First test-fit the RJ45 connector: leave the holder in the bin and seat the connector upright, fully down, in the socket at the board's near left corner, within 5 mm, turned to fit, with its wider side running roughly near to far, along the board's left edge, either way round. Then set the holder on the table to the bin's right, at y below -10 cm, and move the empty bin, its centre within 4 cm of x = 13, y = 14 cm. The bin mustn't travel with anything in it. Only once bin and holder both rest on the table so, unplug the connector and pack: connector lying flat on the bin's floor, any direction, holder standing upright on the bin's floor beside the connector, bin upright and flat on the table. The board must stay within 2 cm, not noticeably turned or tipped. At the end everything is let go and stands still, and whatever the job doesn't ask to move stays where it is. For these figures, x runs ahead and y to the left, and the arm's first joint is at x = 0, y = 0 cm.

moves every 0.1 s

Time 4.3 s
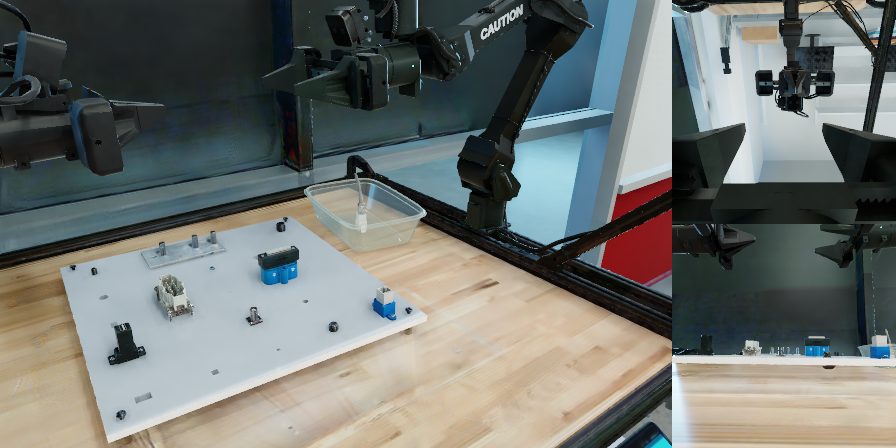C524 R482530409417508444556497417080

R503505506502501496500
R505508512504501491500
R507513520507502487494
R510516523508502484494
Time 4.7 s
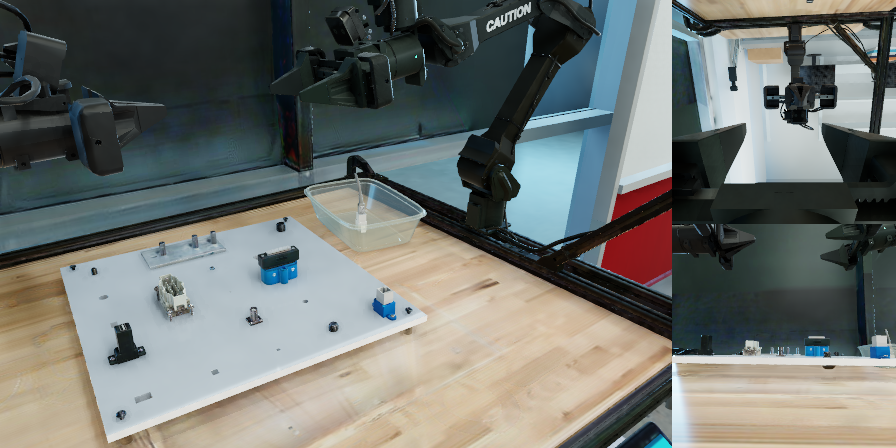C524 R485533415418522447554495416077

R511517525509502483493
R510517525509502483500
R510517525509502483494
R511516524508502483500
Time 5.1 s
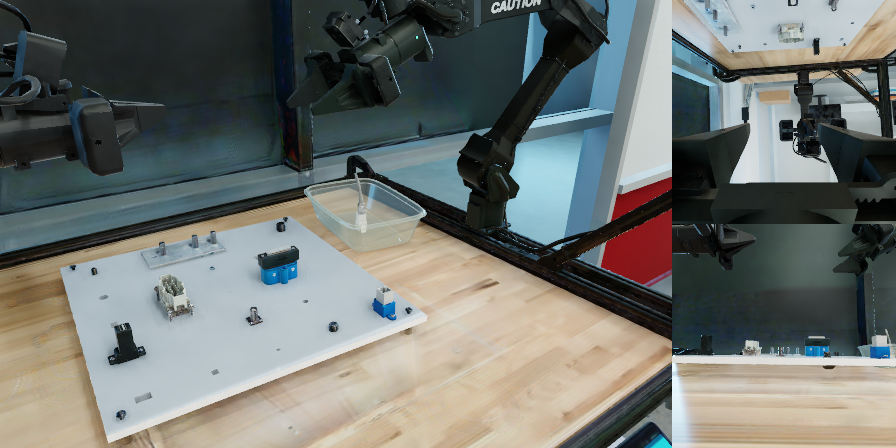C524 R489540425425547454550494413069

R511517524508502483494
R510517524508502483500
R510517524509502483494
R511516525509502483500
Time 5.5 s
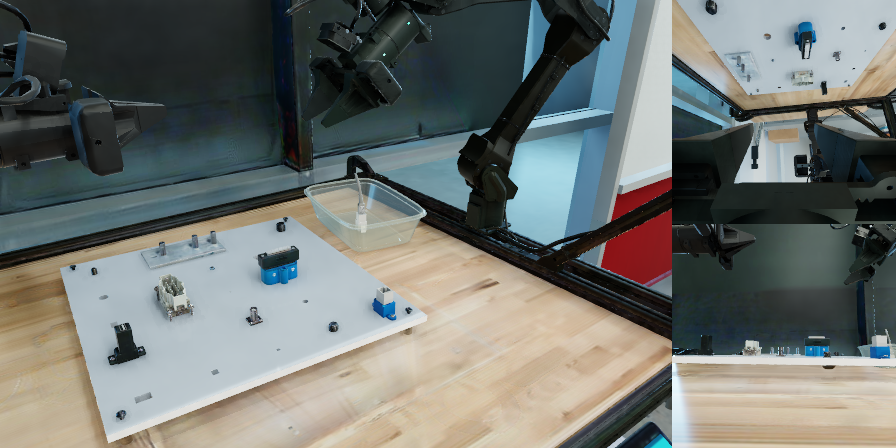C524 R493547435438569463545493411062

R511517525509502484494
R511516525508502484500
R511517525508502483494
R511516525509502483495
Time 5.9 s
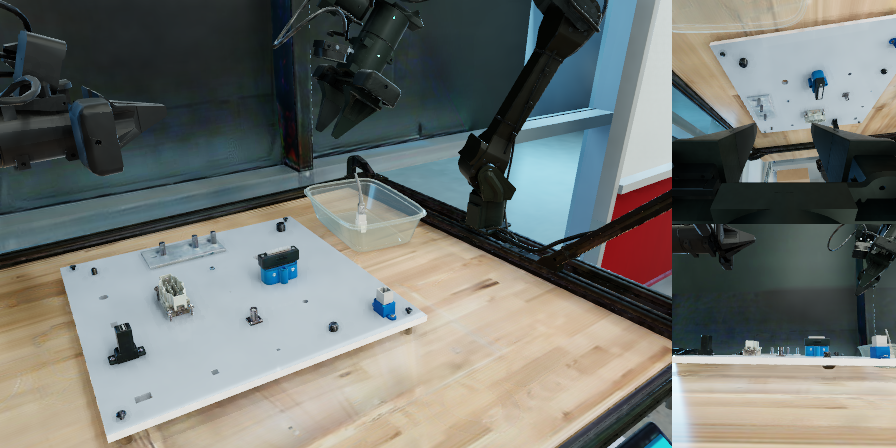C524 R497554446454585474541494409055

R511516525509502483493
R511516525509502483500
R511516525509502483494
R511516525509502483500
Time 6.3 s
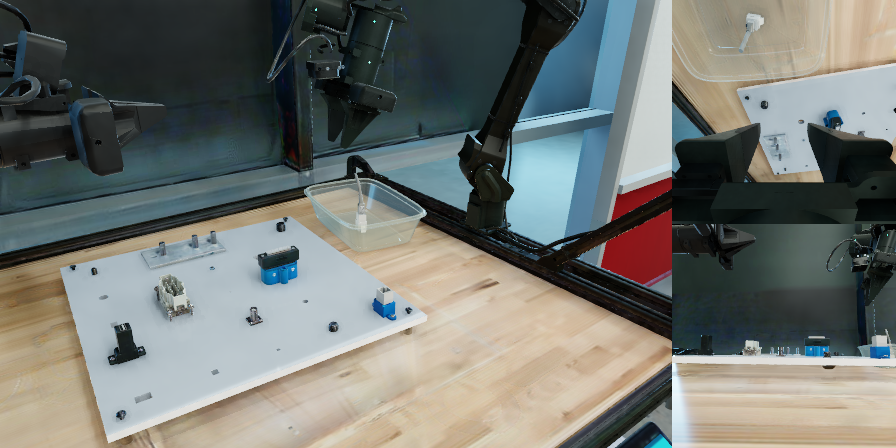C524 R501561456475596487537497407048

R511517525508502483494
R512517525508503484500
R508510516505501490500
R508509511503500494500
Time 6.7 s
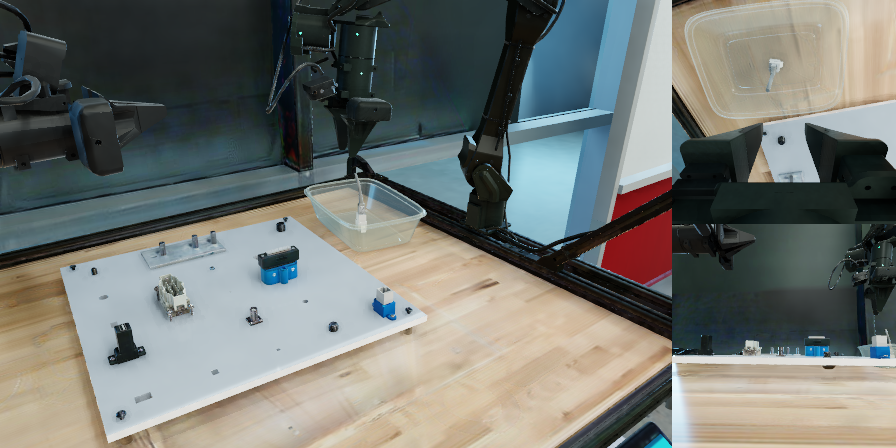C524 R505566464493600496534499406043

R508511510502500496500
R510513511503501495500
R507510509503501496500
R506508507502500497500
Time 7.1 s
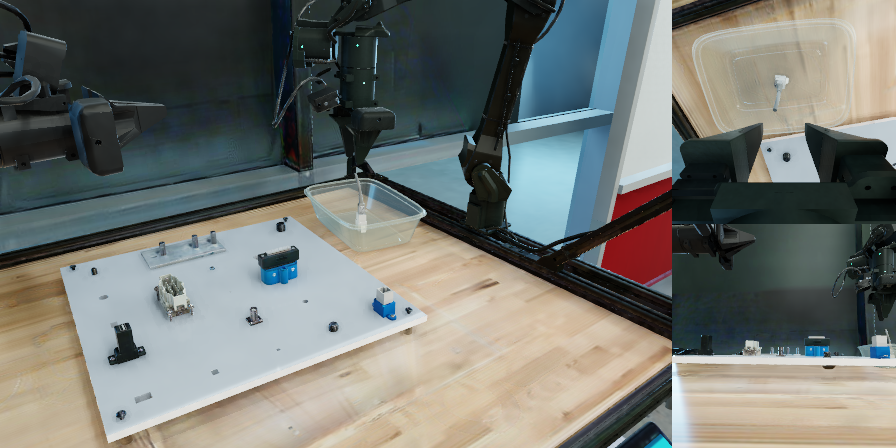C524 R508571468498600499533500406043

R504505505
R503504504
R503504503
R504504503
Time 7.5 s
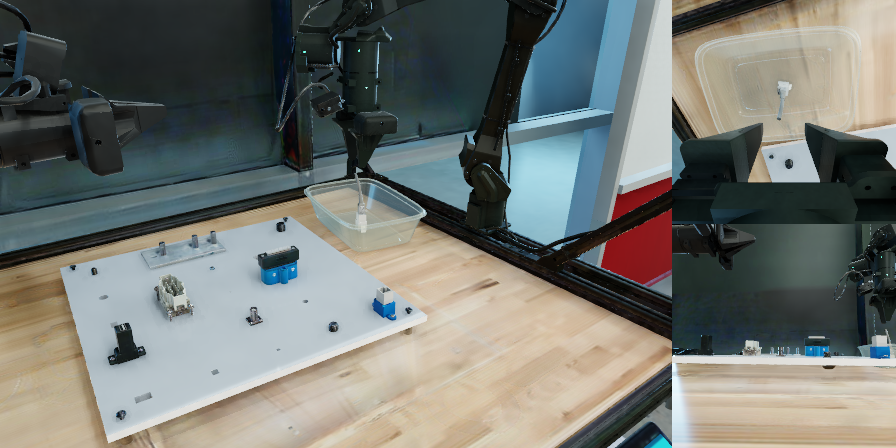C524 R509572469499600500533500406043

R504505502500500499500
R503504503
R503504502
R502502501
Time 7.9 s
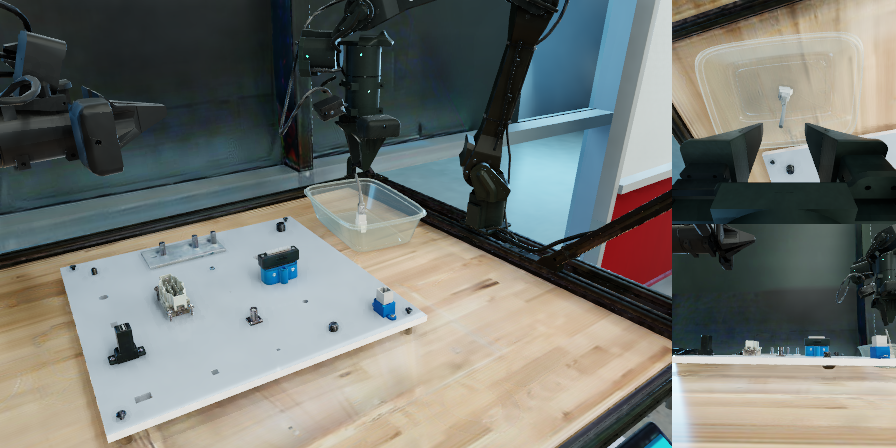C524 R511574470500600500533500406043

hold
hold
hold
R500507500501500500494
R500514501501500500494
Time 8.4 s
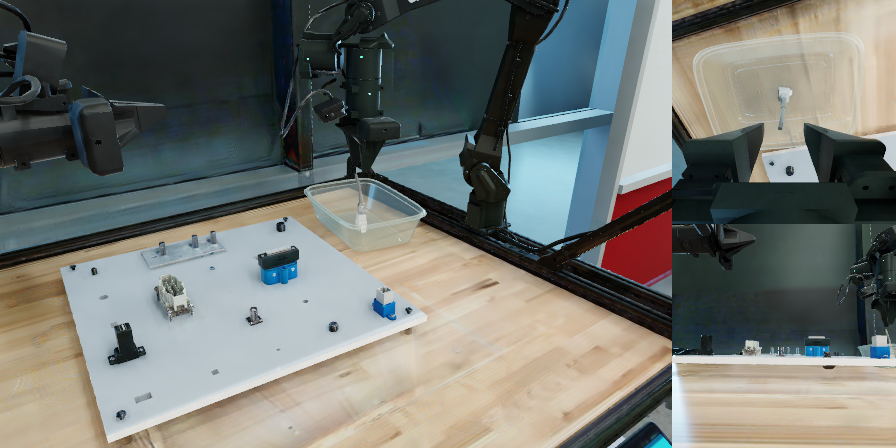C524 R511576470499600500534500406039

R500523500500500500489
R500527500500500499492
R500525500500500499495
R500519500500500500493
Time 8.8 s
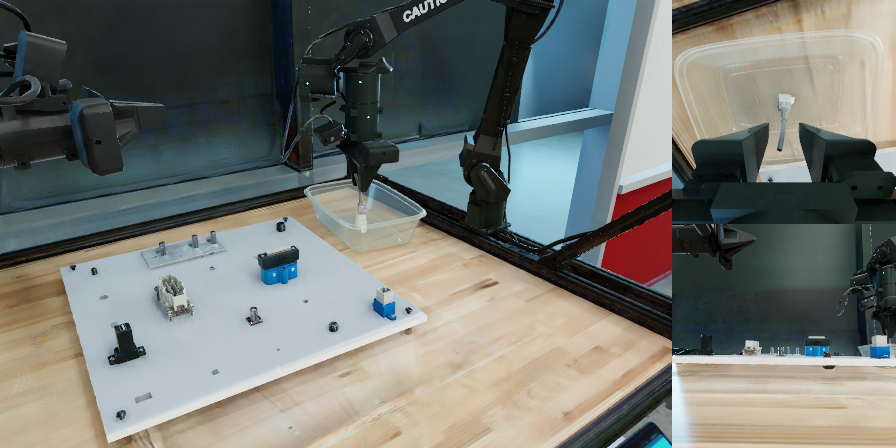C524 R511585470500600500534500406029

R501516500500500500494
R501514500
R501511500
R500509500
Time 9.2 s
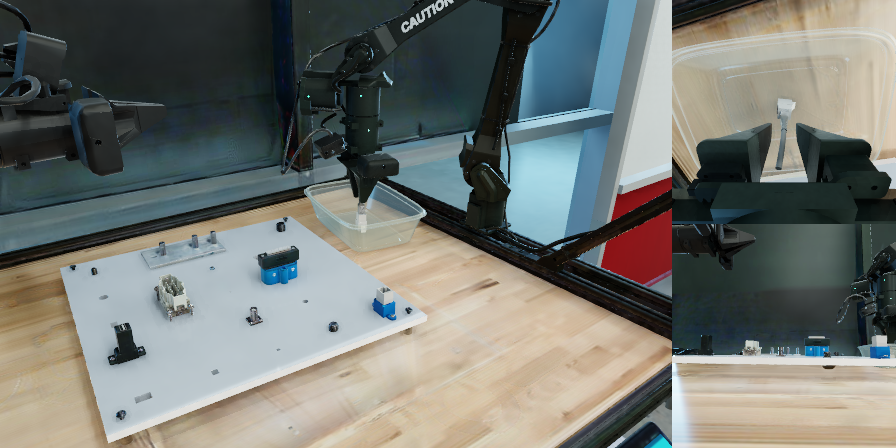C524 R511590471500600500534500406025

R500505500
R500504500
R501505499
R501507499
